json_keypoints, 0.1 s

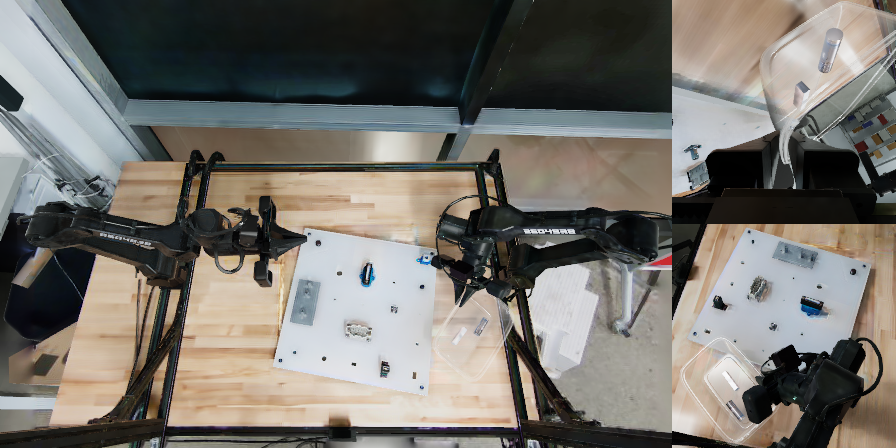R 168 80 100, 23 74 -63, -70 58 43, 6. Camera 469 302 1031, 1 -42 -91, -100 -1 0
{"arm": {"points": [140.5, -8.3, 176.3, 176.9, 72.7, 94.5, 158.5, 88.0, 105.7]}}

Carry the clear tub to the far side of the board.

{"arm": {"points": [145.2, -10.1, 195.1, 186.7, 74.1, 119.6, 175.2, 86.7, 130.0]}}
